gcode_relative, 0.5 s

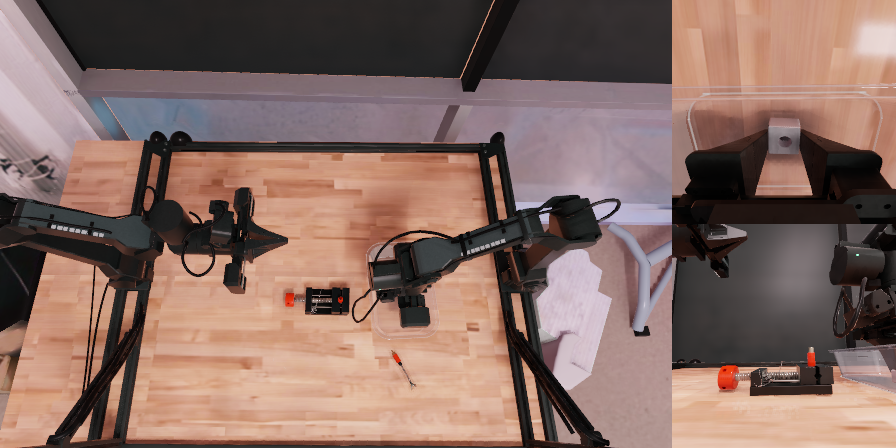R 267 31 18, -1 -1 -100, -4 100 -1, 29. Camera 478 299 1037, -4 -40 -92, -100 1 4

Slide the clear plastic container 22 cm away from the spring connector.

G91 G1 X0.5 Y0.3 Z9.8 A0.1 B-0.1 C0.2 S9.9
